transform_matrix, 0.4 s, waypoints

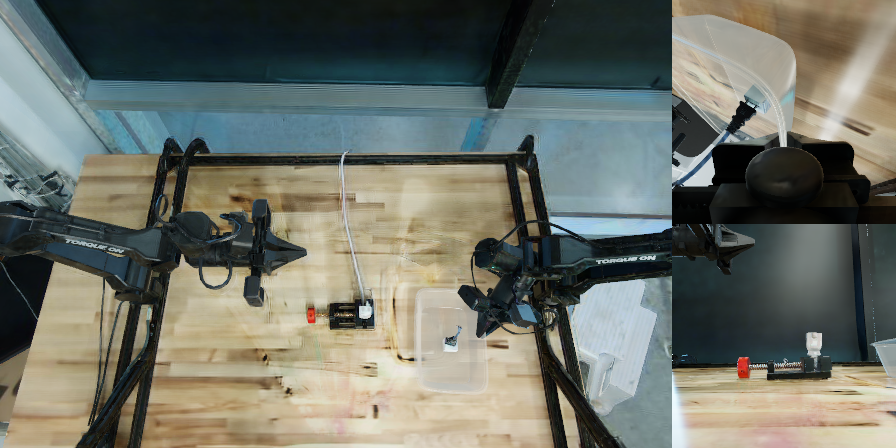R 171 95 55, 41 64 -65, -87 5 -49, 5. Camera 462 305 1038, 2 -42 -91, -100 -1 -2
matrix: 0.276 -0.869 0.409 0.171 -0.770 0.055 0.636 0.095 -0.575 -0.491 -0.654 0.055; gripper: 0.005

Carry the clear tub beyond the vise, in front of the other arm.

matrix: 0.226 -0.876 0.426 0.183 -0.781 0.099 0.617 0.117 -0.583 -0.472 -0.662 0.090; gripper: 0.000
